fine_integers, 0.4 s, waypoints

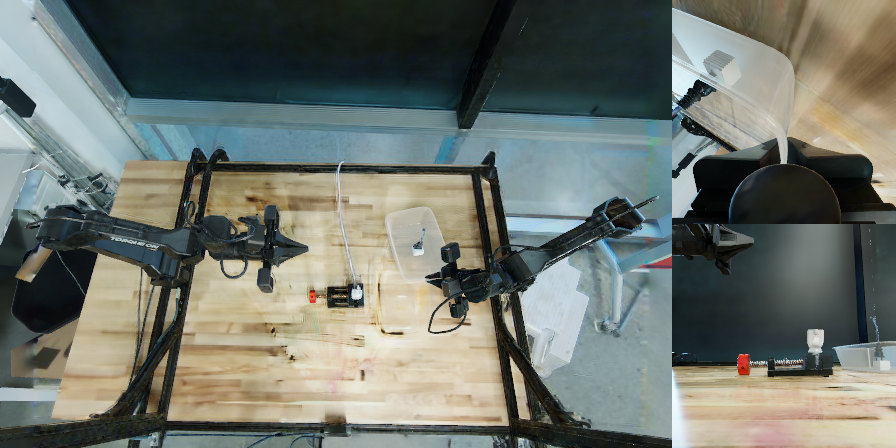R 215 4 53, 72 -22 -65, -21 84 -51, 5. Camera 470 289 1036, 0 -41 -91, -100 -2 1
21463,414,5251,-5121,22843,-5234,512

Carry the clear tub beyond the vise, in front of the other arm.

23309,1291,11033,-5020,22757,-5113,0
